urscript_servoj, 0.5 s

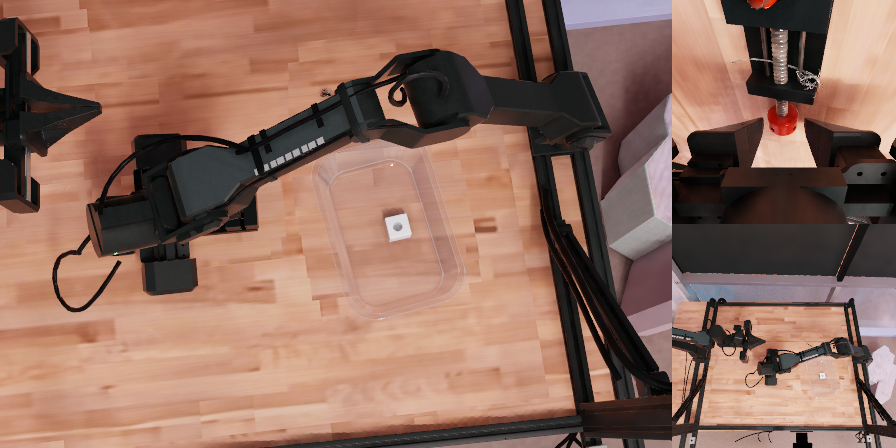R joints 12 135 108 -42 18 7, 533 59 31, 40 -23 -89, 3 97 -24, 42. Camera 336 342 1095, -3 -23 -97, -99 11 0
servoj([0.2090, 2.3527, 1.8826, -0.7331, 0.3130, 0.1272])
rq_move(120)

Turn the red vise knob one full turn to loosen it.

servoj([0.3267, 2.5009, 2.0511, -0.8754, 0.7021, 0.1238])
rq_move(119)
